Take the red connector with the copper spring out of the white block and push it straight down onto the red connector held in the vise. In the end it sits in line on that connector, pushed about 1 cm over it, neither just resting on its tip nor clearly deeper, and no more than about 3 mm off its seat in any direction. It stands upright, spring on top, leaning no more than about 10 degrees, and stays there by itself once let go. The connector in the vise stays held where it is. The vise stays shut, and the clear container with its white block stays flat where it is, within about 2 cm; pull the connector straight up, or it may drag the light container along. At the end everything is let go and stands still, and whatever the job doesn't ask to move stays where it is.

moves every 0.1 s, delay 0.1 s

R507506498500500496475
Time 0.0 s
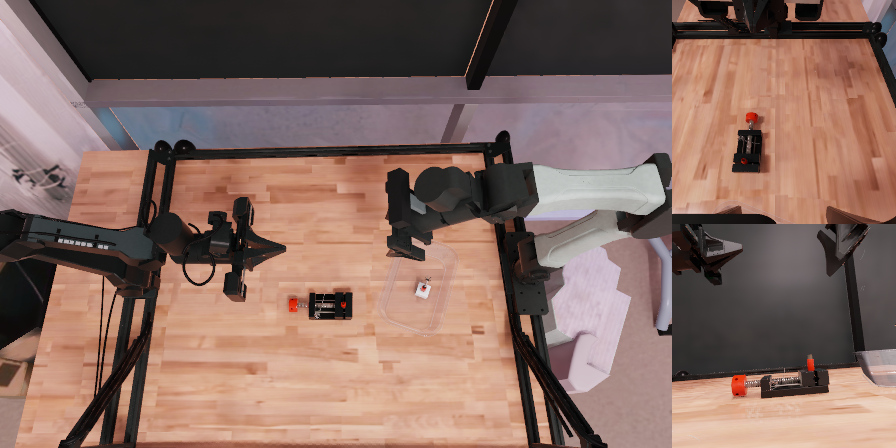C567 R528708331426568501500498600073

R514513495500500492475
R529526491500500483486
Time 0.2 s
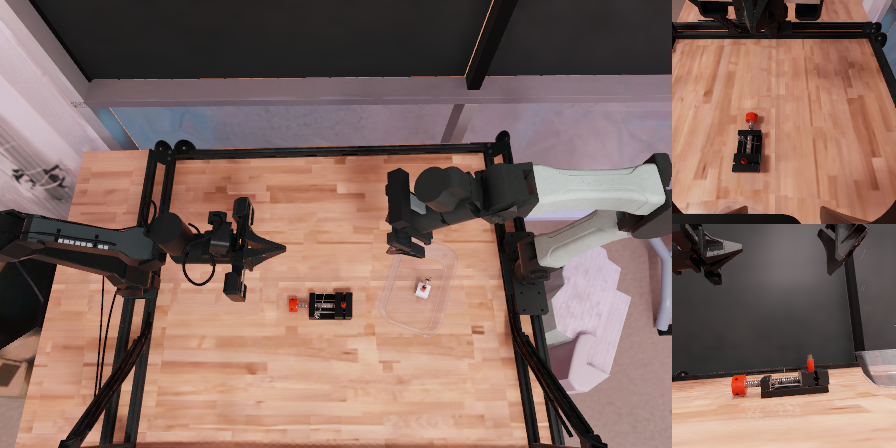C567 R528708331426568501500498600051

R543539486500500474507
R554551485500500468500
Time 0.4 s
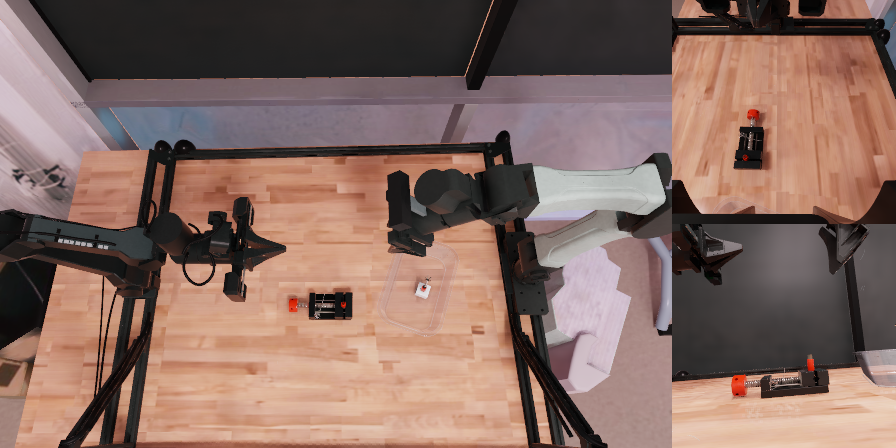C567 R530709330429570501499498600049

R559559486500501464500
R558562490501502463500
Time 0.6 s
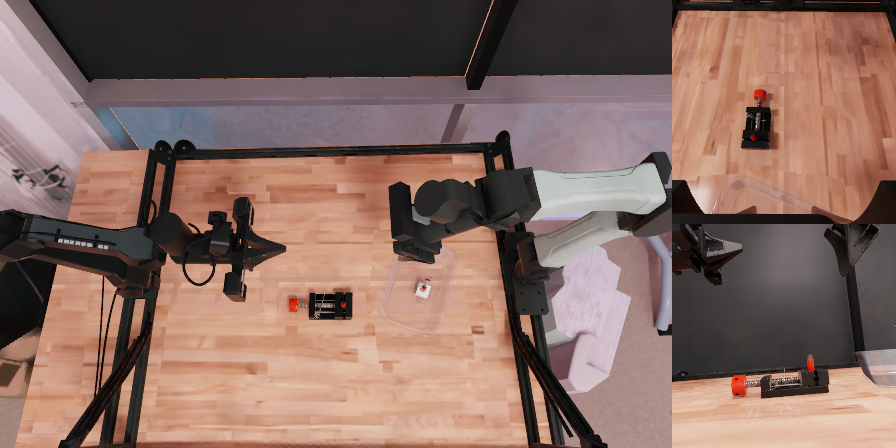C567 R535713327436577499498499600047

R556564492501502463500
R550557494502502467500
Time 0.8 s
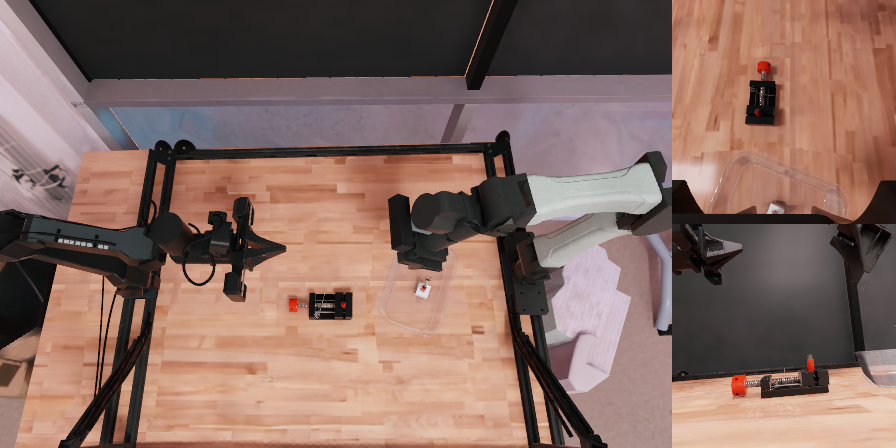C567 R541720324446584498497500600047

R544549495502502471500
R536538496501502477500
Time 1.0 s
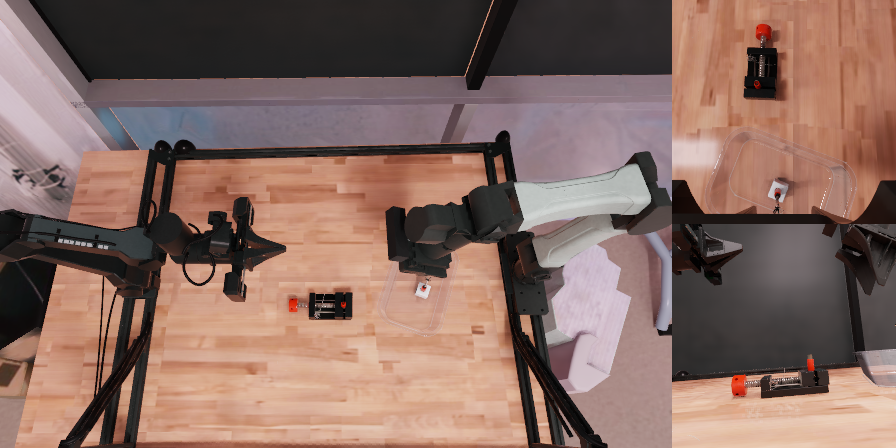C567 R545726323457590498497501600047

R531532498501502480500
R526525500501501484500
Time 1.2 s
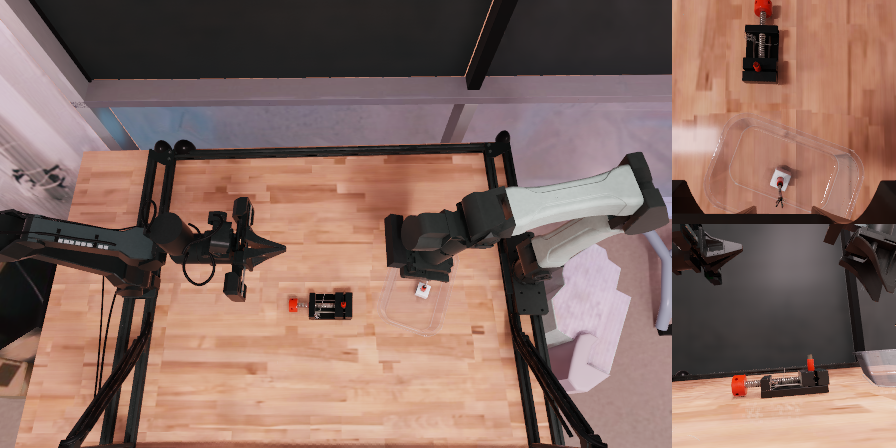C567 R548730323463593499498501600047

R523520500501501486500
R521518500501501487500
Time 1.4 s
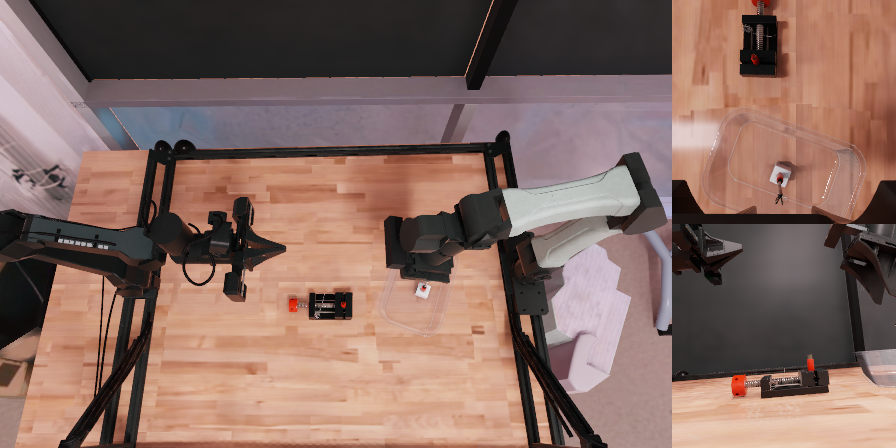C567 R549731323465594499498501600047

R521517500501501488500
R520517500501500488500
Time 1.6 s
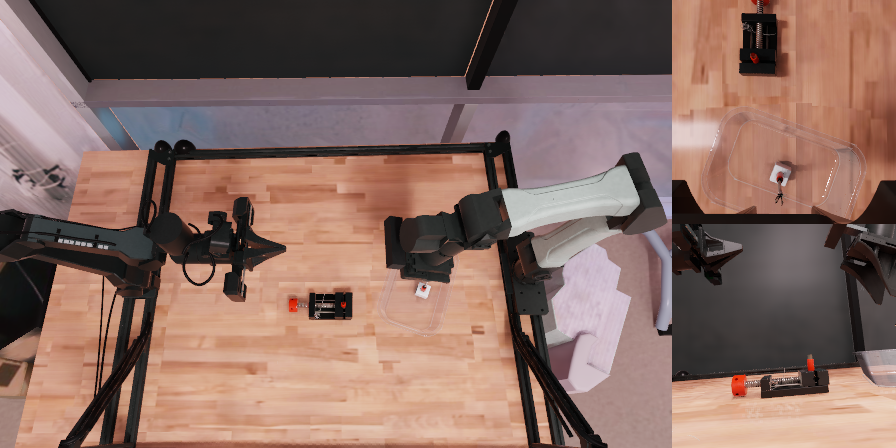C567 R549731323466594499499501600047

R520517500501500488500
R518515500501500490500
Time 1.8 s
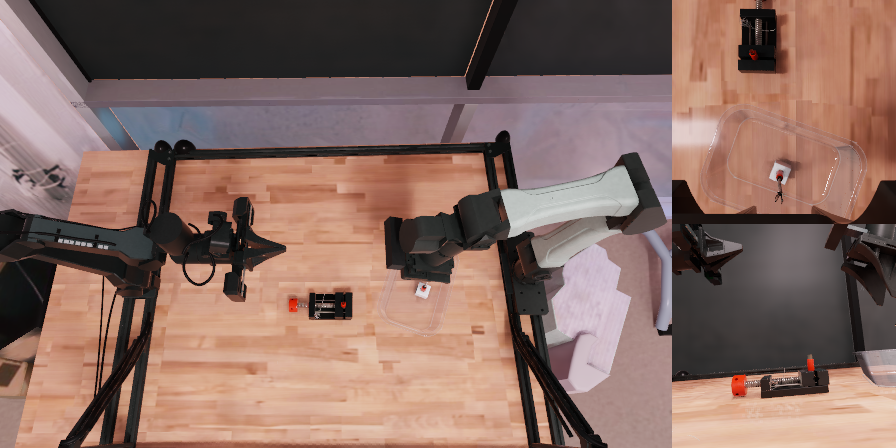C567 R550732323468595499499500600047

R512509500501500493500
R506503499
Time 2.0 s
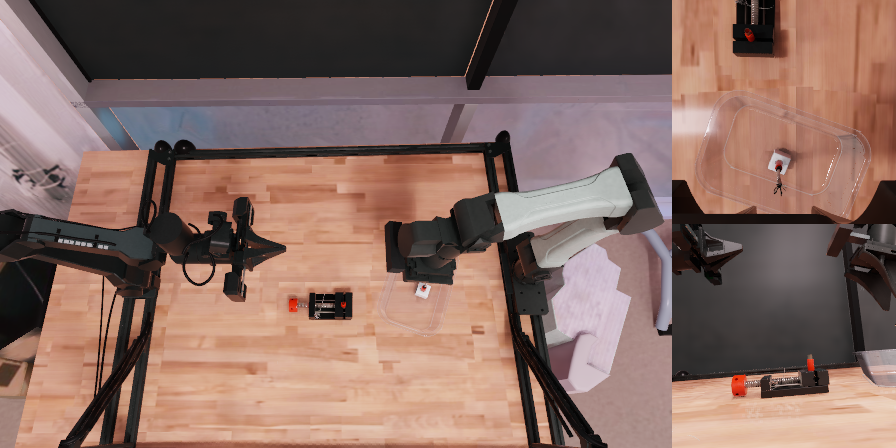C567 R553735323474597500499500600047

hold
R498499499
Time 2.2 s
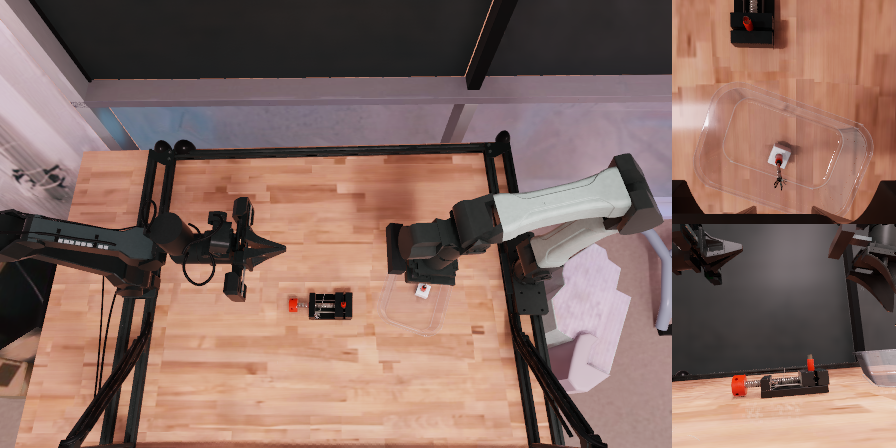C567 R555735323476597500499500600047

R498499500
R497499500
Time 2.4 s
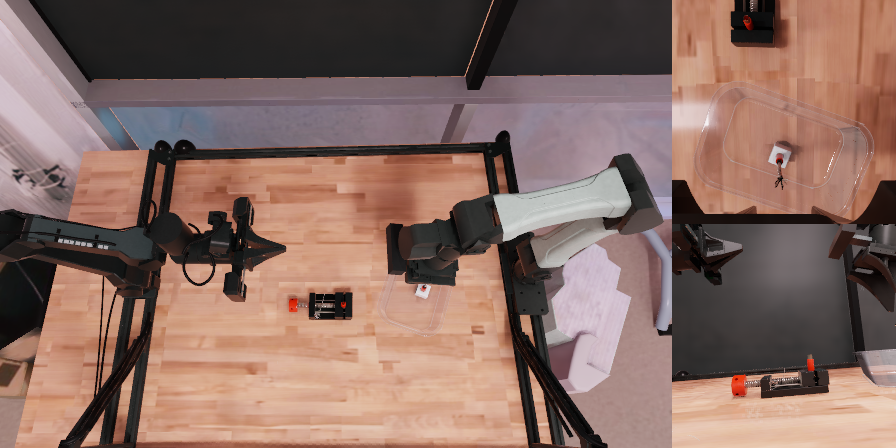C567 R555736323477597500499500600047

R498499500
R498499500
R498499500
R498499500
R498499500
R498499500
R498499500
R498499500
R498499500
R498499500
R498499500
R498499500
R497507498500500501487
R496514497500500501487
R495527496
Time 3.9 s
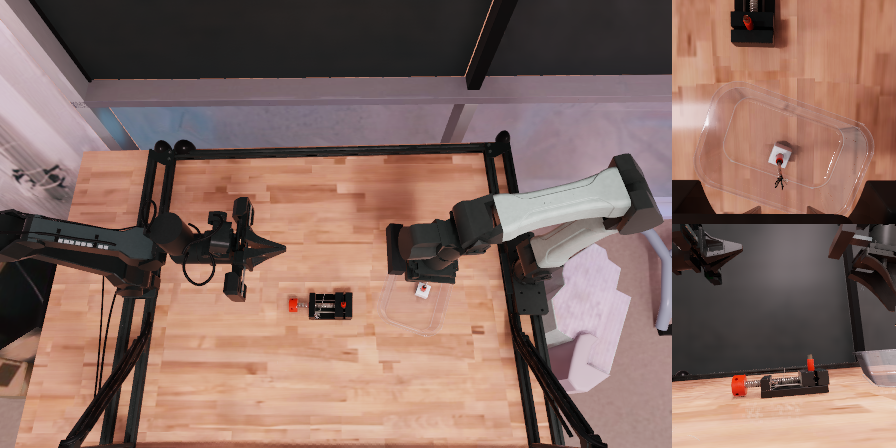C567 R554736322476597500499500600034

R496539495500500500505
R497541496
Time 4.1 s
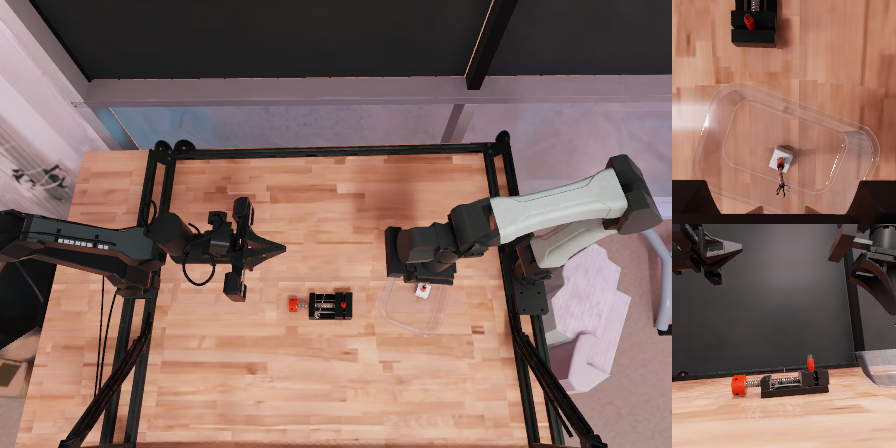C567 R554740322477597500498500600035

R494538496
R491529497499501505500
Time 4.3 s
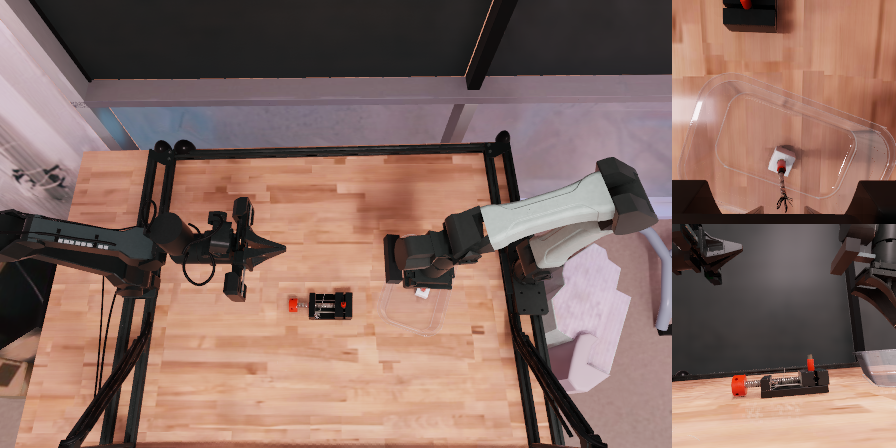C567 R556746322480598500498499600035

R490525497499501505500
R492519497499501504500
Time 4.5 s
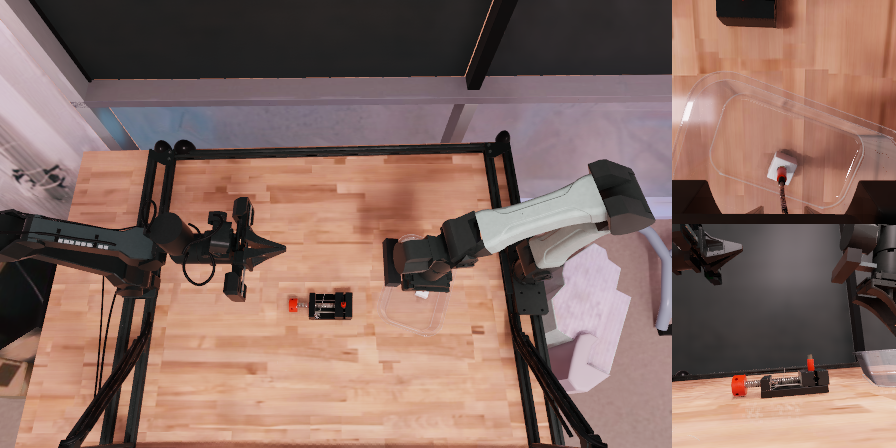C567 R555751321479598500498500600035

R493516498499501503500
R495511498499501503500
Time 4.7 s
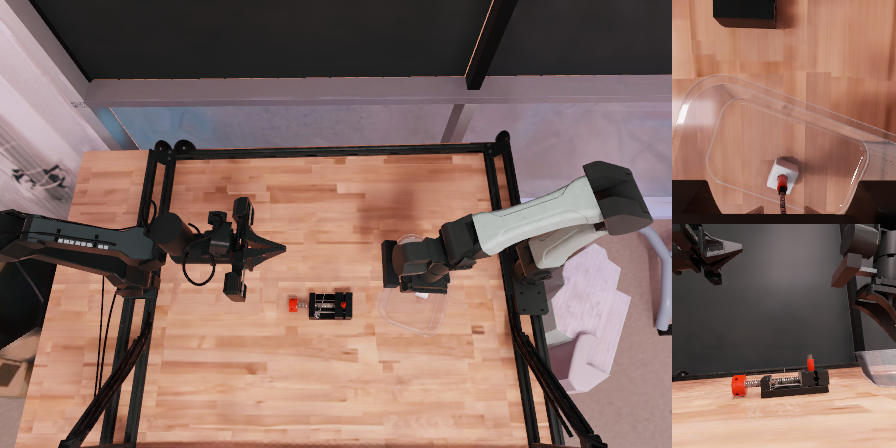C567 R554753321478598500498500600035

R497508499
R499506499
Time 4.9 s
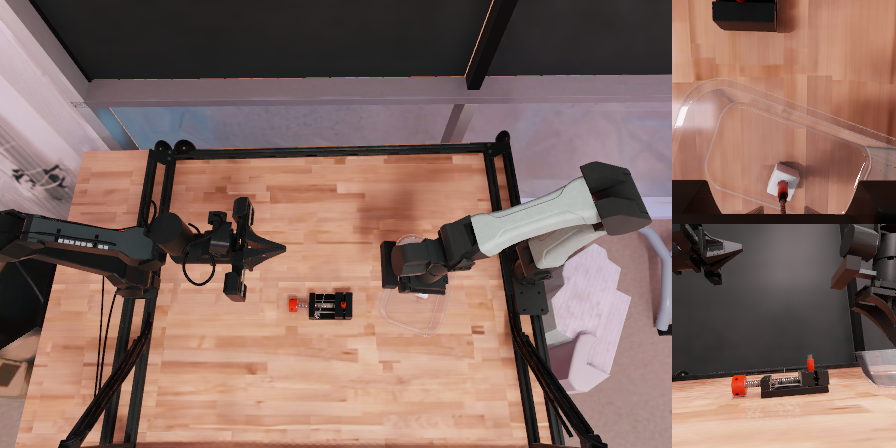C567 R554754321477597500498500600035

R500505499
R501505500
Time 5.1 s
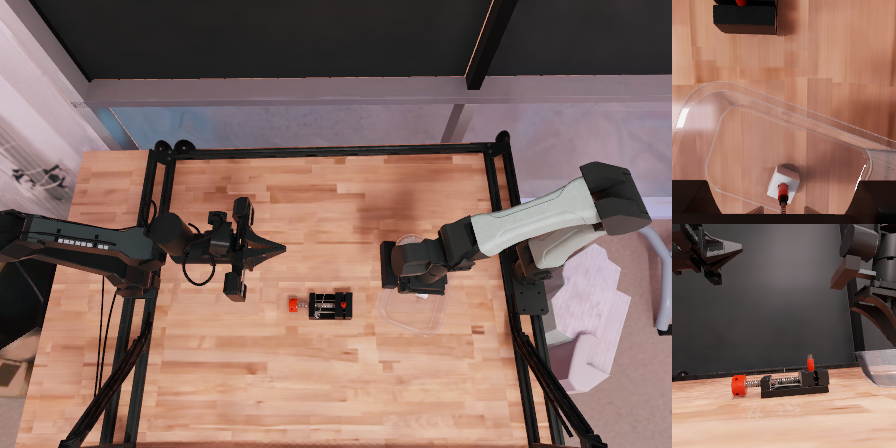C567 R553754321476597499498500600035

R502505500
R502504500
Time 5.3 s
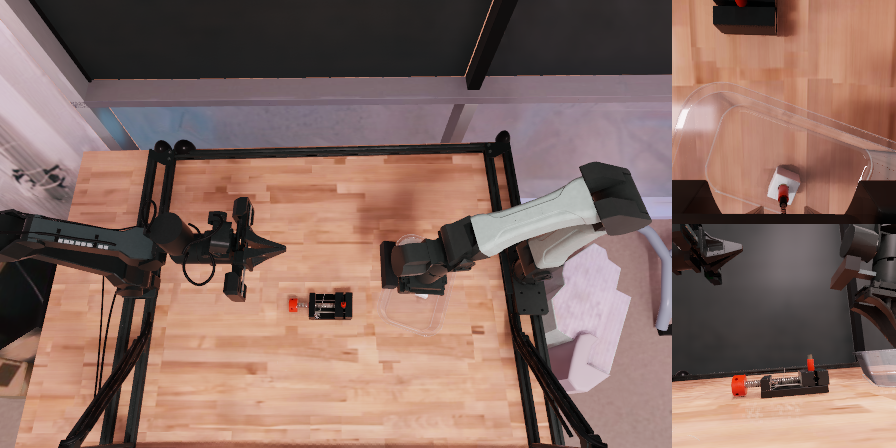C567 R553755321476597499498500600035

hold
hold
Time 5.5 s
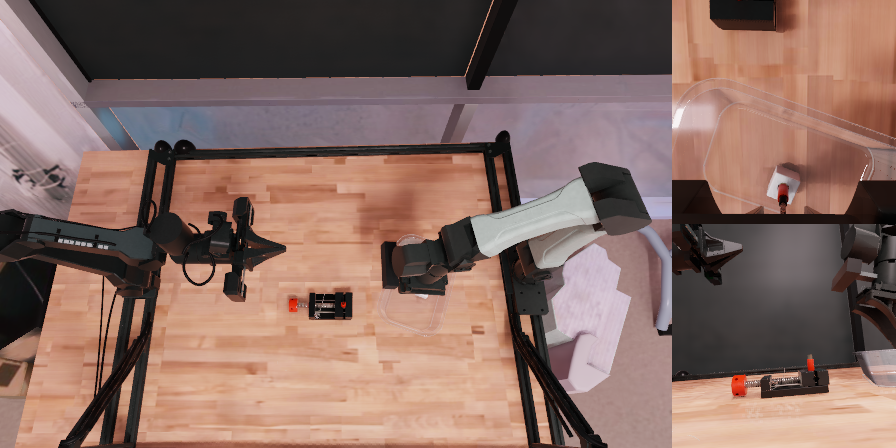C567 R554755321476597500499500600035

hold
hold
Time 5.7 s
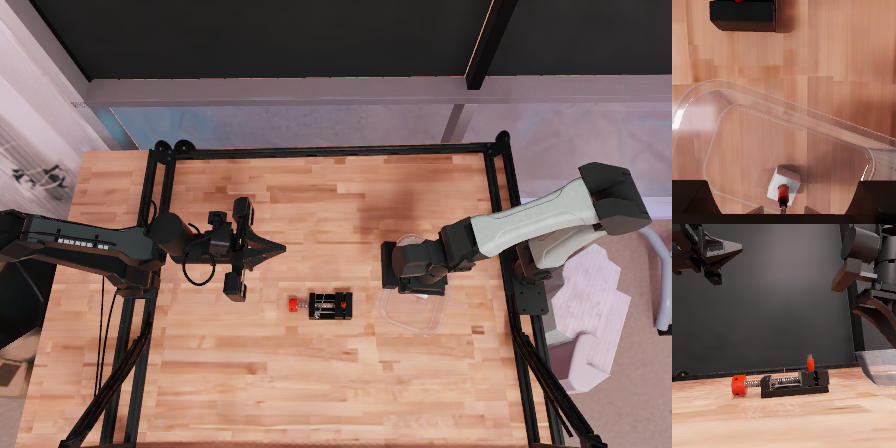C567 R553756321476597499499500600035

hold
hold
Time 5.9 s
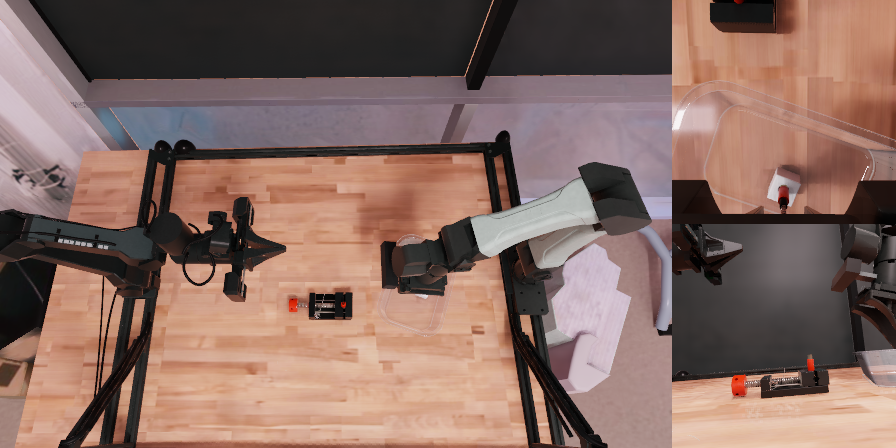C567 R553756321475597499499500600035

R500506500501500500495
R500511500501500500495
R500515499
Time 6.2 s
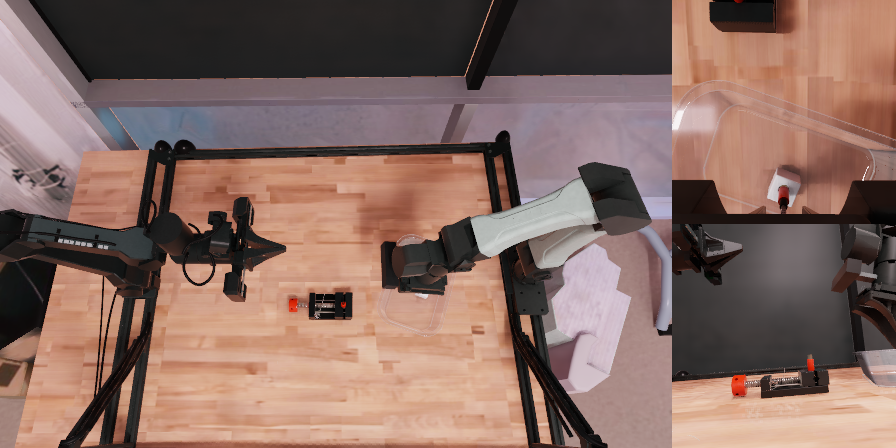C567 R553756321475597499499500600029

R499516500
R497513500
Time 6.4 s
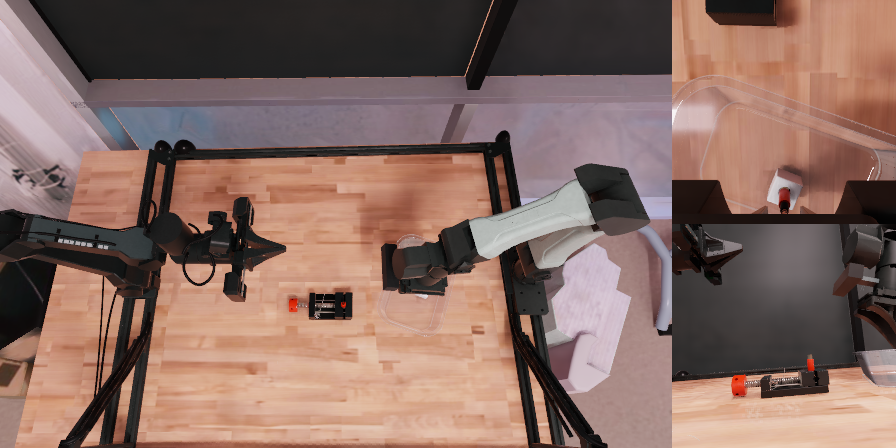C567 R554759321476597499499500600028

R496510500
R496507500
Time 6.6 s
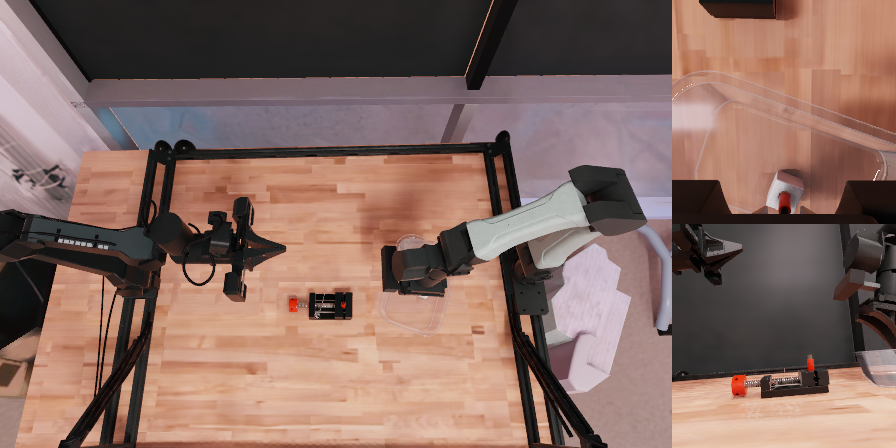C567 R554761321477597499499500600028

R496506500
R497504501
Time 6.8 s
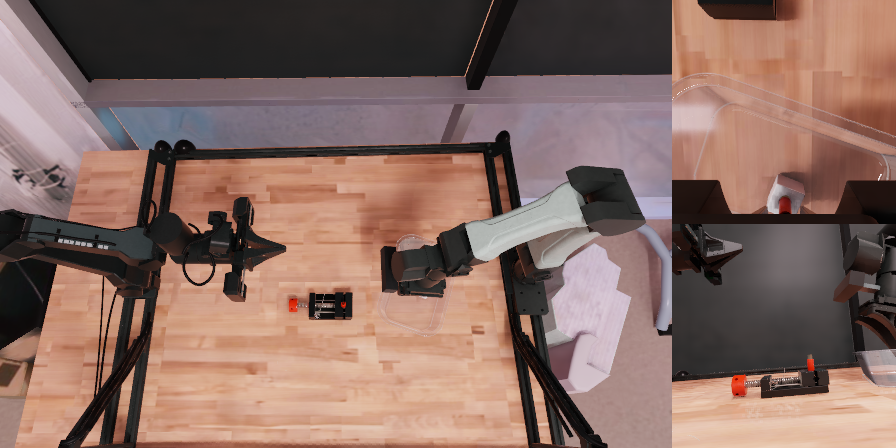C567 R554762321476597499499500600028

R498503501
R499502501
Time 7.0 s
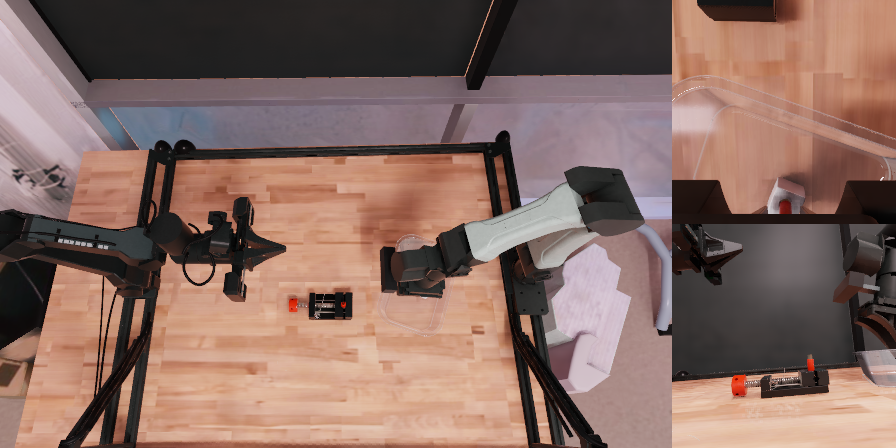C567 R553762321475597499499501600028

R500502501
R501502501
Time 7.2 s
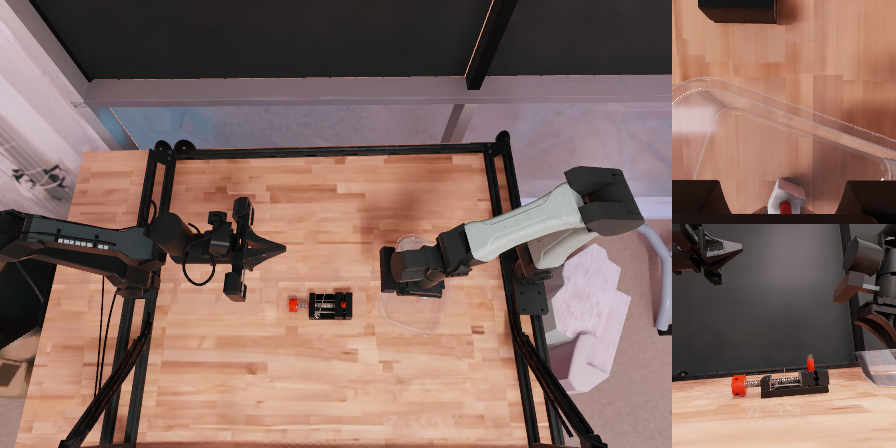C567 R553762321475597499499501600028

R501502501
hold
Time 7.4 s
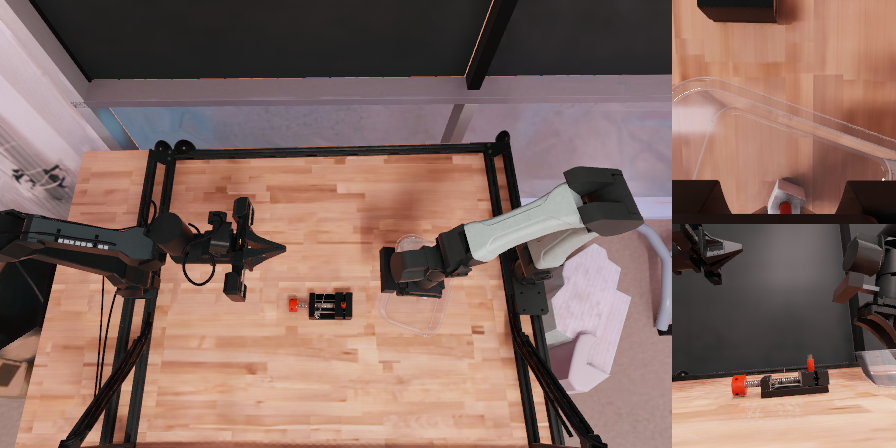C567 R553762321475597499499500600028

hold
R500500501500500500472
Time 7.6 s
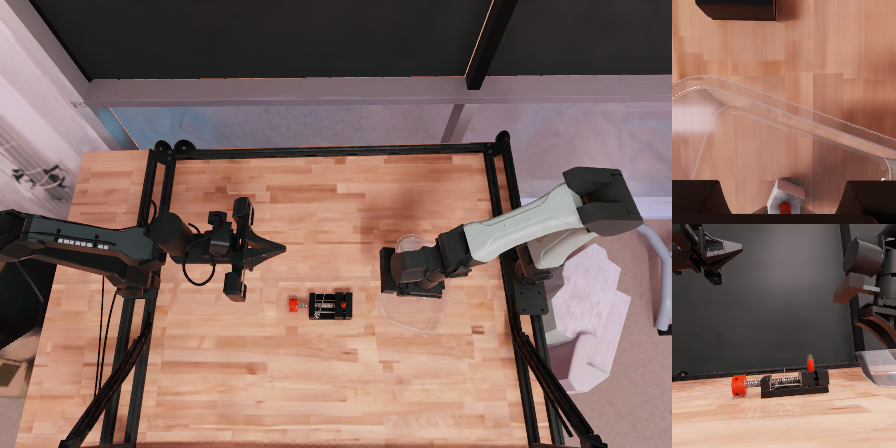C567 R553763321476597500499500600028

R500500500500500500472
R500500500500500500485
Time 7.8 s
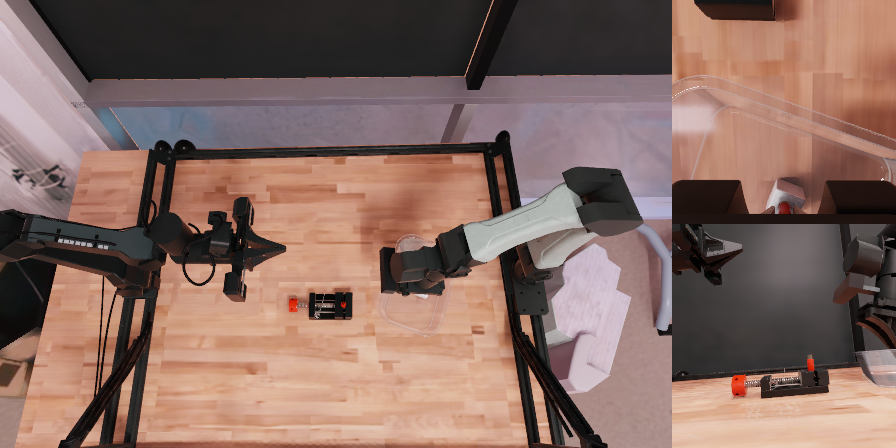C567 R553763321476597500499500600012

R500500500500500500492
R500500500500500500492
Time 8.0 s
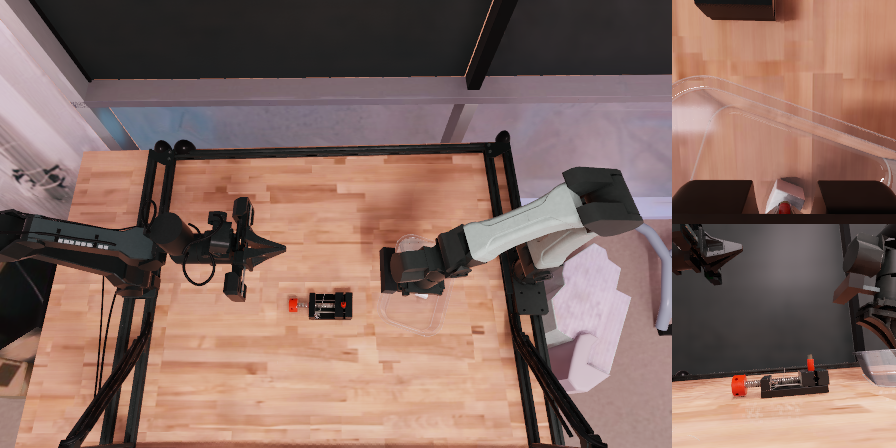C567 R553763321476597500499500600008

R500500500500500500492
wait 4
R500498500
R500496500
R500490500
R500485500
R499471500
R497458499
R480445495
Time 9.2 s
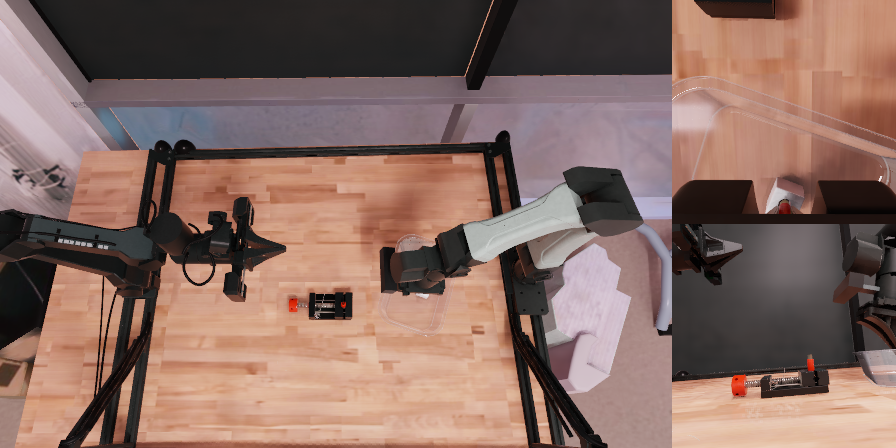C567 R554761321477597500499500600008

R466440492
R452451488
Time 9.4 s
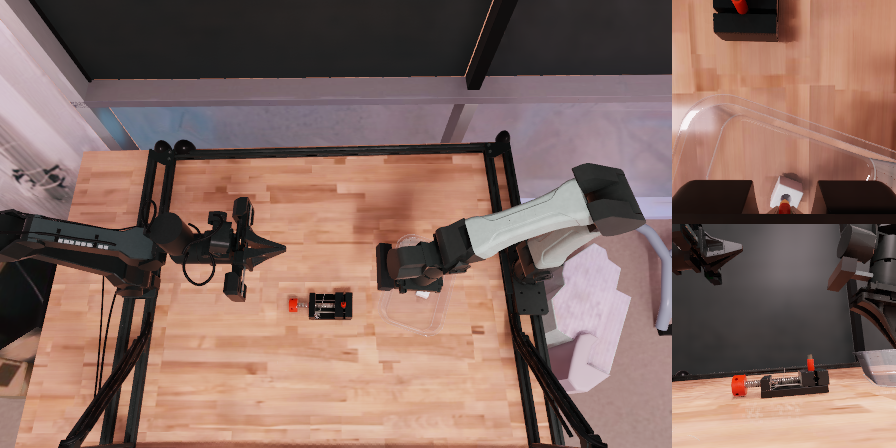C567 R549753320474597500499500600008

R448469486500500496492
R449488487501500493492
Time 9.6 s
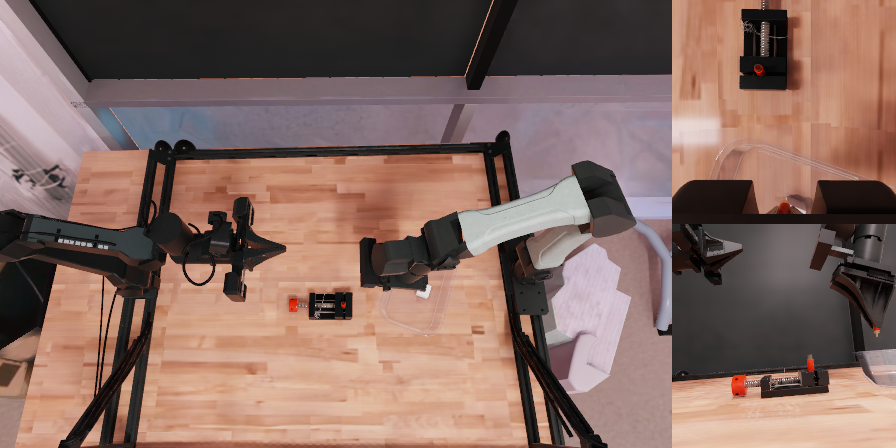C567 R537744318470595499499501600008

R450494487501500493492
R454496488501500494492
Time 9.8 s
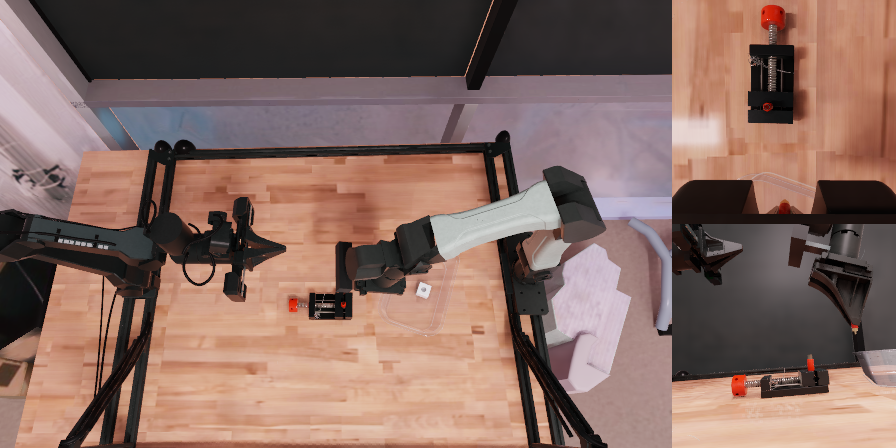C567 R527744315472596499499500600008

R457496489500500496492
R468500492500500496492
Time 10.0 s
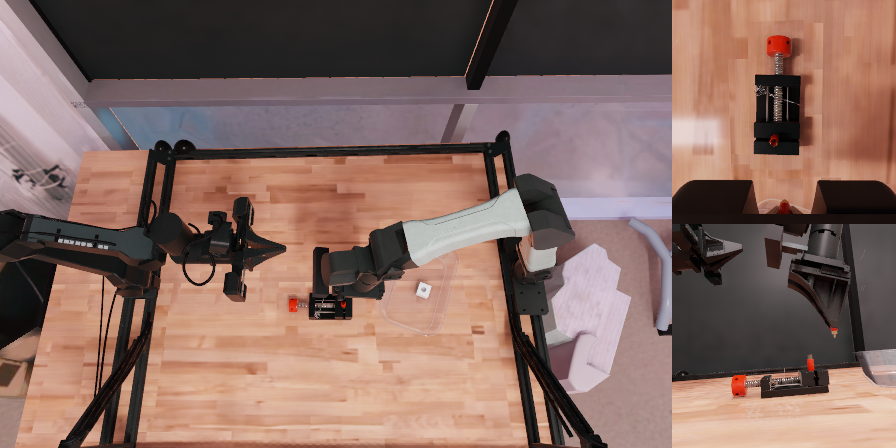C567 R517744313473596499499500600008

R476504494501501496492
R489507497501501496492
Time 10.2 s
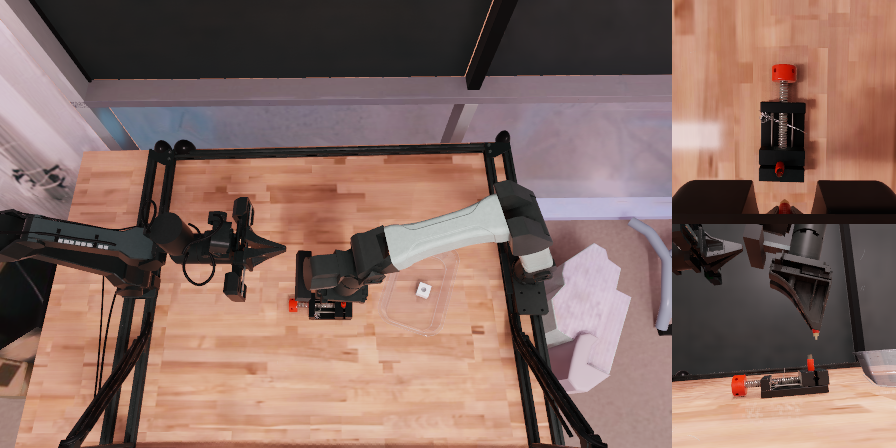C567 R510745312472596499499500600008

R496507499501500496492
R502502500500500497492
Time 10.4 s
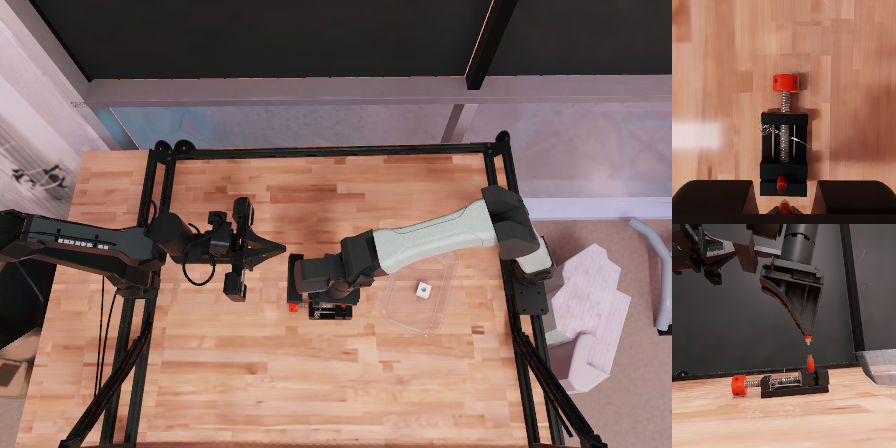C567 R507748311474596500499500600008

R501498500
R501496500
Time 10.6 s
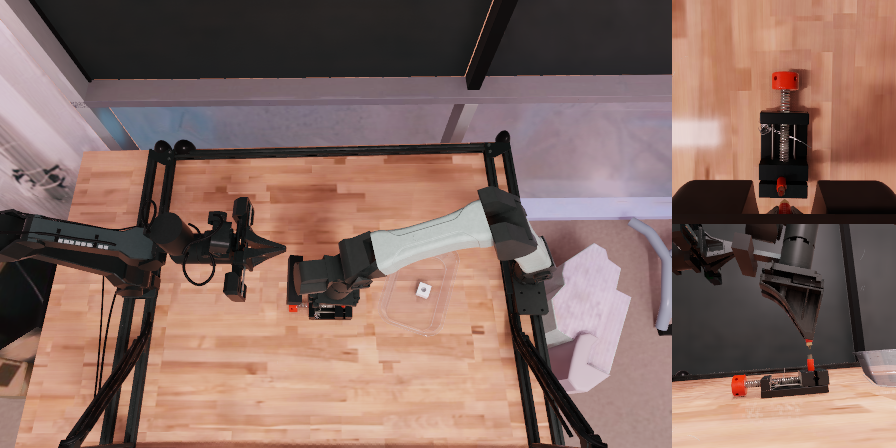C567 R507749311475597500499500600008

R501496500
R501496500
R501496500
R501496500
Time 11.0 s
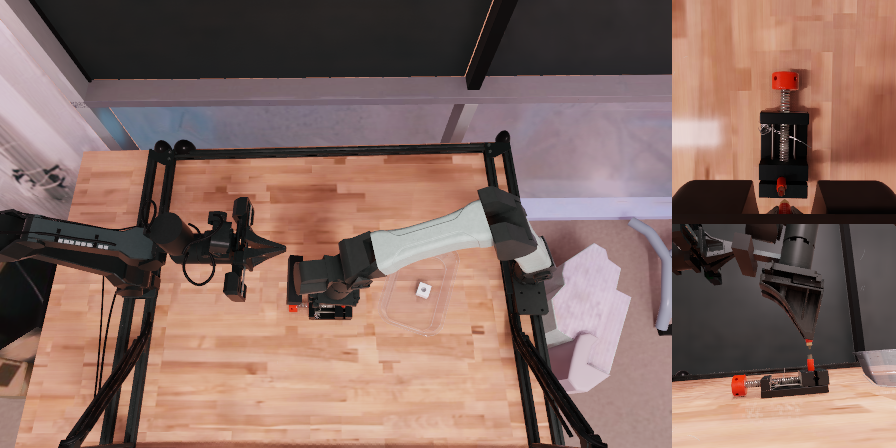C567 R507749311475597500499500600008

R501497499
R502499500
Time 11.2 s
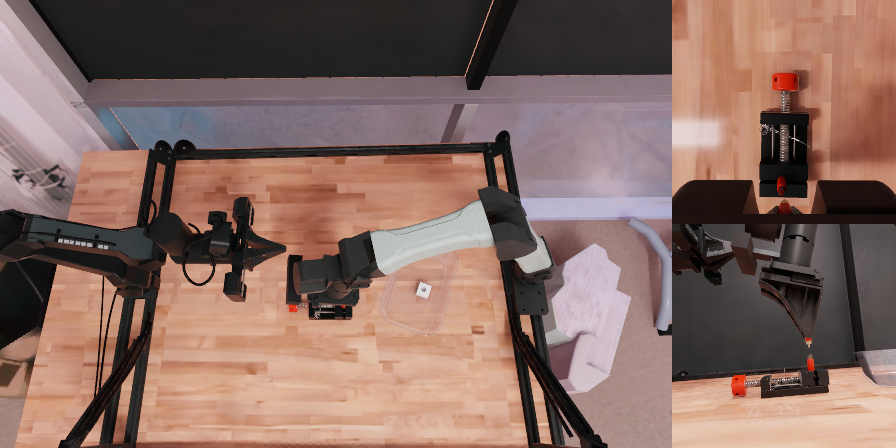C567 R507748311475597500499500600008

R502500500
R502501500
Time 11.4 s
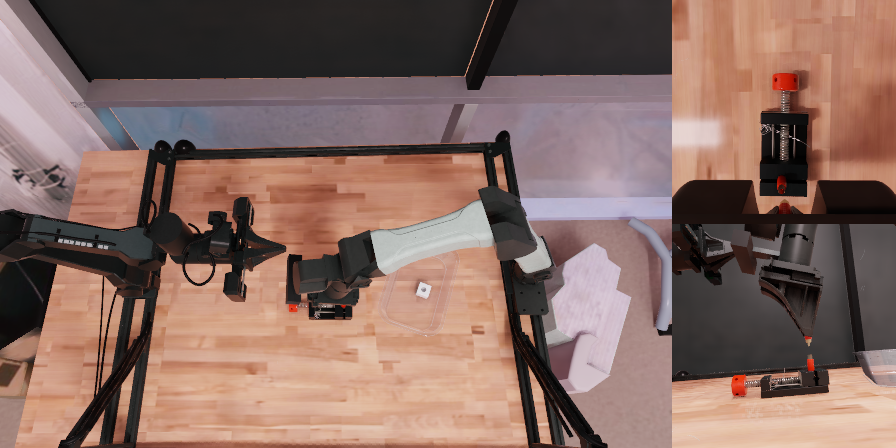C567 R507747311475597500499500600008

hold
hold
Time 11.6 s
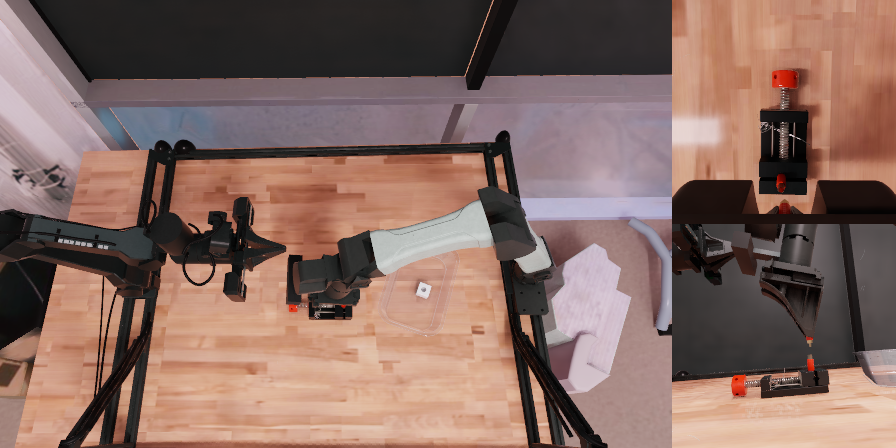C567 R508748311476597500499500600008

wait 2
R498502499
R498504498
R497506497
R497507496
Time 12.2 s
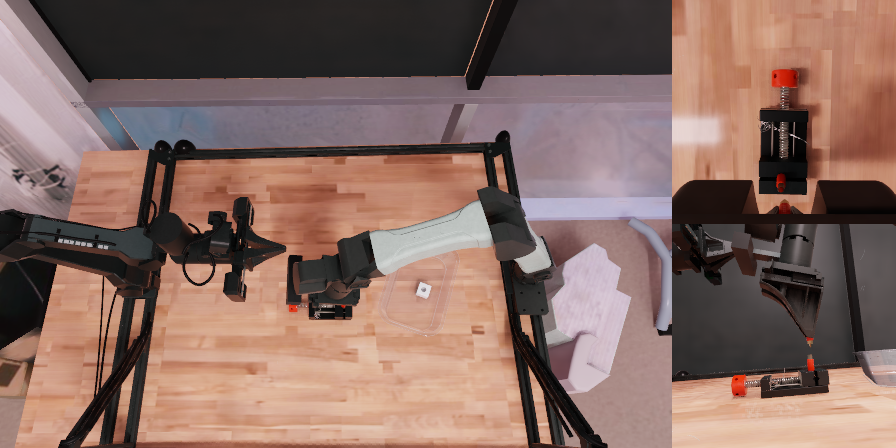C567 R508748311476597500499500600008

R496507496
R496506496
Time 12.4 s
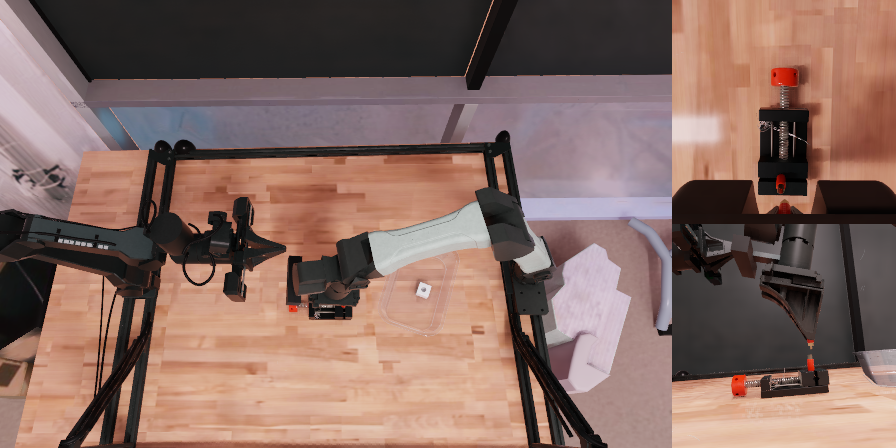C567 R508749311477597500499499600008

R496504496
R496503496
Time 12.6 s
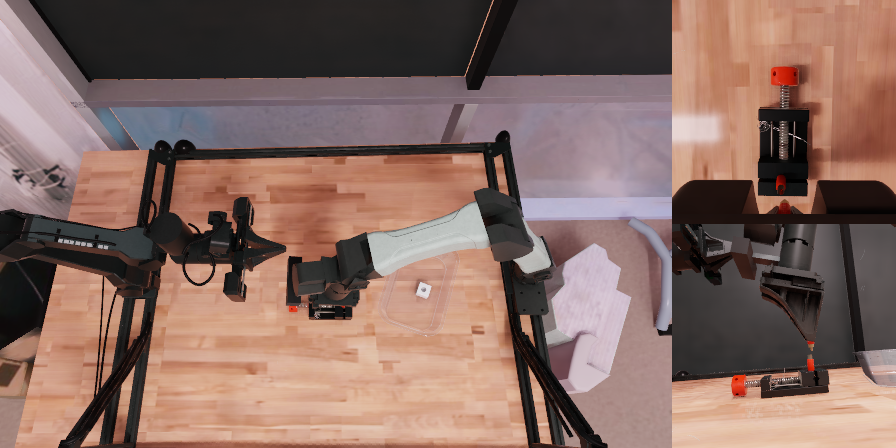C567 R508750311478597500499499600008

R496503496
R496503496
R496503496
R496503497
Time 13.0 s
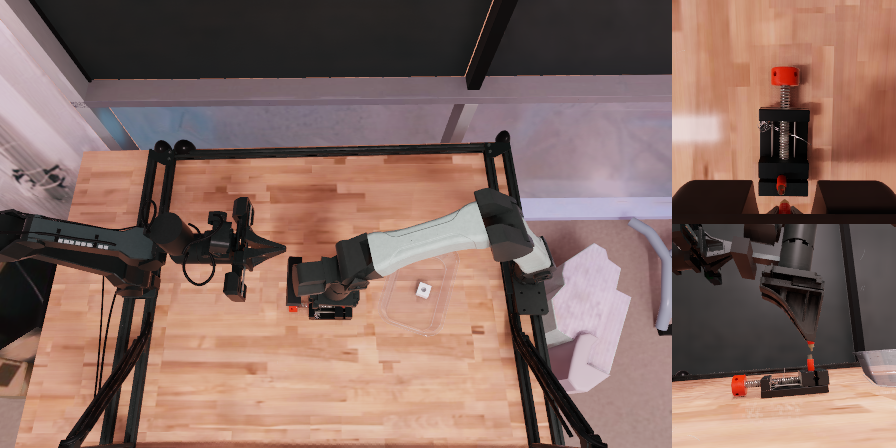C567 R508750311477597500499499600008

R497503498
R499504500
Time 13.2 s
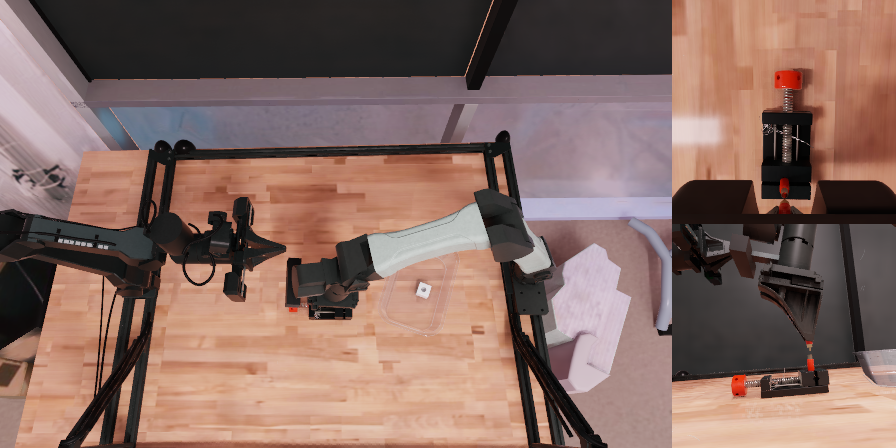C567 R507749310476597500499500600008

R501504501
R502503501
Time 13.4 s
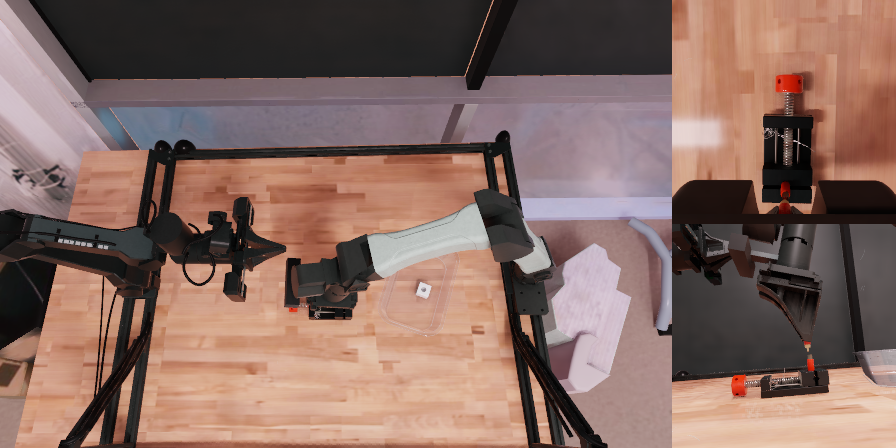C567 R507750310475597500499500600008

R502501501
hold
